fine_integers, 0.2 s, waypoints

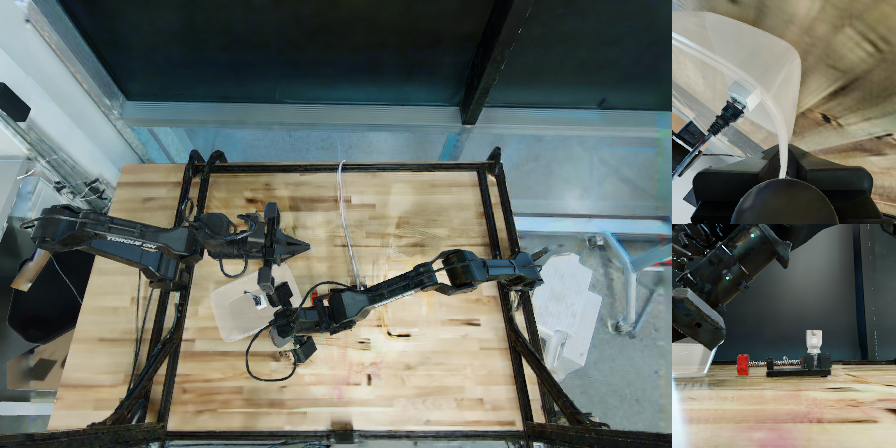R 633 125 56, 73 -8 -68, -38 78 -50, 5. Camera 468 305 1019, 1 -43 -90, -100 -1 -1
63307,12469,5615,-7468,22297,-4274,542

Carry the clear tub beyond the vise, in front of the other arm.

63496,12004,5100,-7545,22307,-4373,0
